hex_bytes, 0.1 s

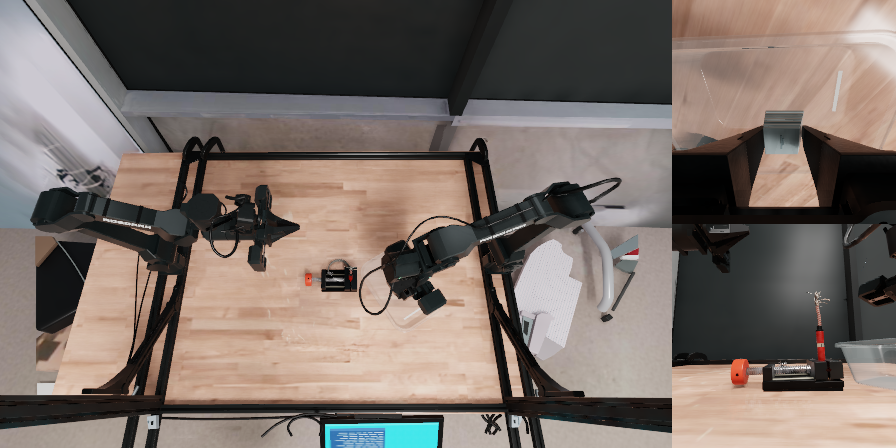R 182 948 259, -17 98 -9, 49 0 -87, 30. Camera 1028, 0 91 42, 100 0 0

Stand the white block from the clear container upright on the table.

7FE8007E5800800800FFF
